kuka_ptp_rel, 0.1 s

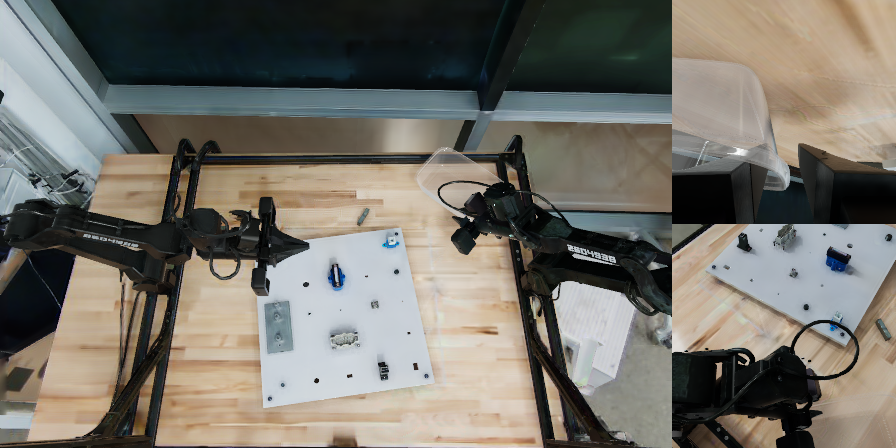R joints -46 50 8 -3 0 -8, 170 -175 46, 50 -51 -70, 65 76 -9, 21. Camera 465 308 1047, 2 -41 -91, -100 -1 -2

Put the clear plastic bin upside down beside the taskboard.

PTP_REL {A1 0.06, A2 0.01, A3 0.10, A4 -0.18, A5 -0.03, A6 0.03}
GRIP(0.0)
